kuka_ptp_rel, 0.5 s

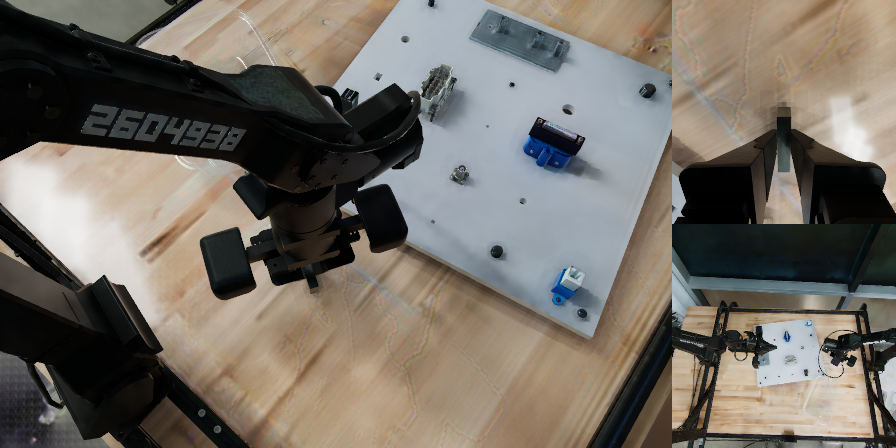R joints -12 84 37 -43 0 -71, 200 -44 24, 0 1 -100, -86 51 0, 10. Camera 53 -202 551, 35 29 -89, 65 -76 1

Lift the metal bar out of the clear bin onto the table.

PTP_REL {A1 -0.47, A2 0.71, A3 -1.18, A4 1.97, A5 0.09, A6 -0.87}
GRIP(0.0)
